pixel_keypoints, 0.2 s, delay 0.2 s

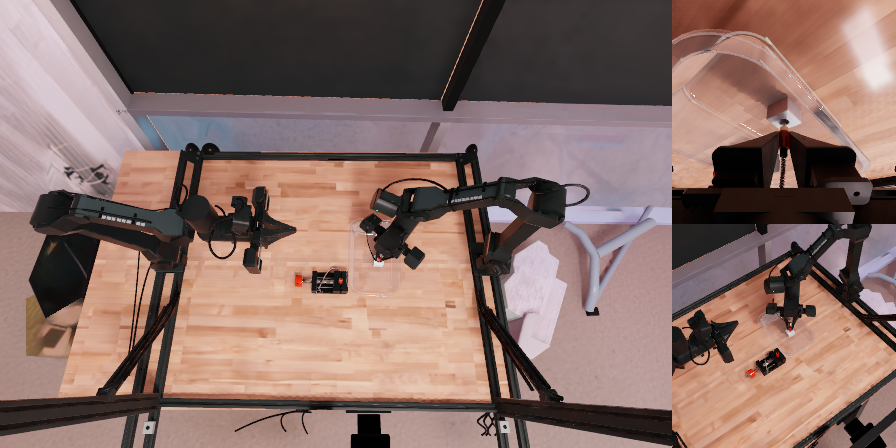R 124 93 1032, -37 68 63, 76 61 -22, 10. Camera 1024, 3 -40 -92

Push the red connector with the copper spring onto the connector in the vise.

R566495440541538442546545444
